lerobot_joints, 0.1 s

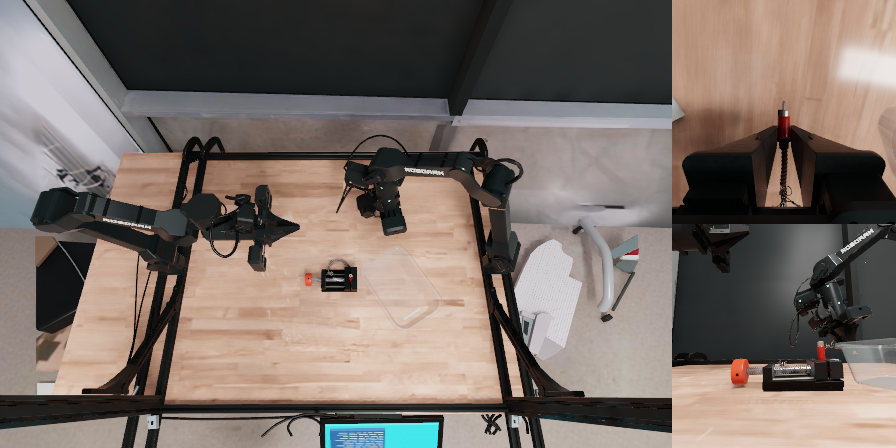R joints -24 116 85 -72 -1 -32, 293 -129 54, -19 10 -98, -12 99 12, 11. Camera 452 344 1028, 0 -42 -91, -100 -1 0
{"j1.pos": -24.0, "j2.pos": 116.0, "j3.pos": 84.6, "j4.pos": -71.7, "j5.pos": -0.9, "j6.pos": -31.8, "grip.pos": 13}

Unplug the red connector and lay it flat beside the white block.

{"j1.pos": -25.2, "j2.pos": 120.7, "j3.pos": 87.1, "j4.pos": -74.0, "j5.pos": 1.4, "j6.pos": -31.4, "grip.pos": 0}
